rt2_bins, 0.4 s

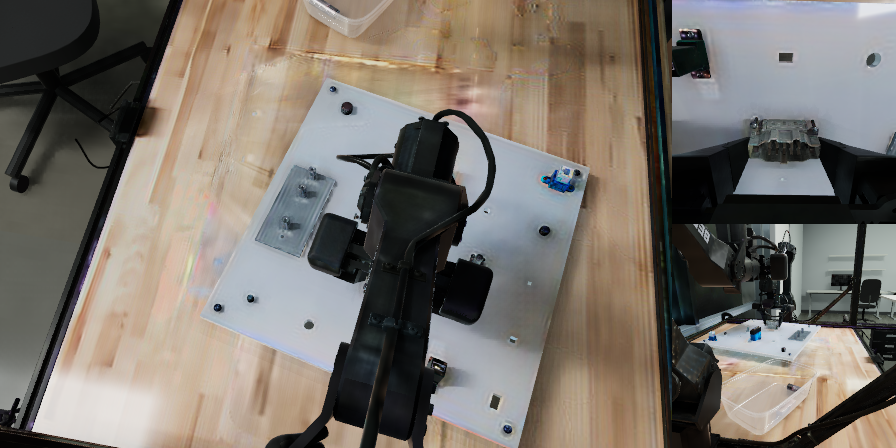R 262 -27 63, 9 -3 -100, 20 98 -2, 64. Camera 50 10 708, 39 6 -92, 17 -99 1

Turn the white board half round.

0 130 111 129 131 123 186 181
